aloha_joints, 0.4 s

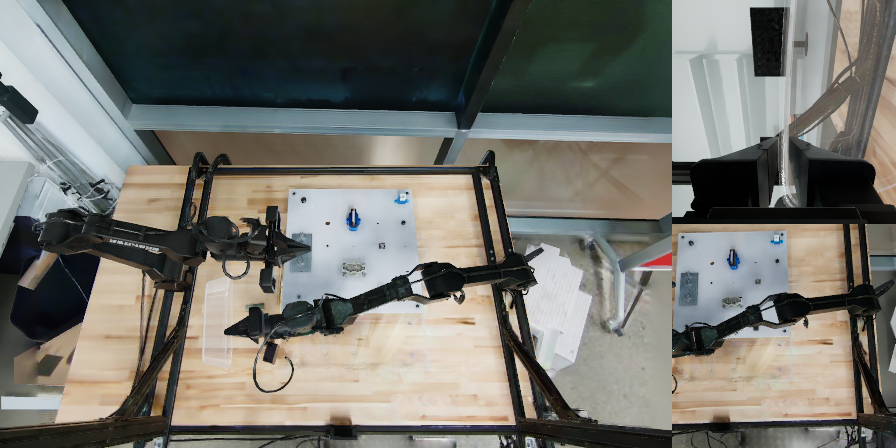R joints 14 156 123 34 8 -90, 722 161 149, 99 12 0, 0 0 -100, 7. Camera 477 301 1030, 0 -43 -90, -100 0 0
[0.253, 2.724, 2.145, 0.585, 0.131, -1.576, 0.09]

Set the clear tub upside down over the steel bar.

[0.256, 2.635, 1.980, 0.610, 0.133, -1.573, 0.05]
